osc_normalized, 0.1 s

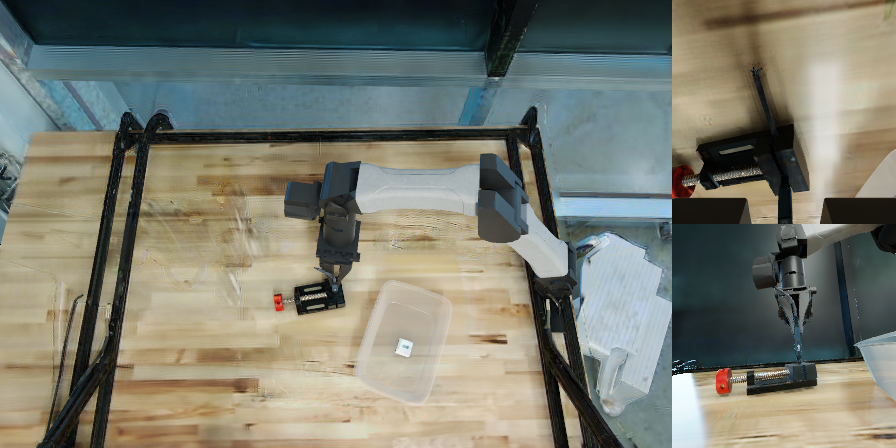R 444 13 94, 3 24 -97, -99 13 0, 8. Camera 444 312 1067, 0 -40 -92, -100 1 0

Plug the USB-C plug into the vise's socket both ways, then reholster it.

[-0.001, -0.002, -0.010, -0.008, 0.007, 0.001, 1.00]
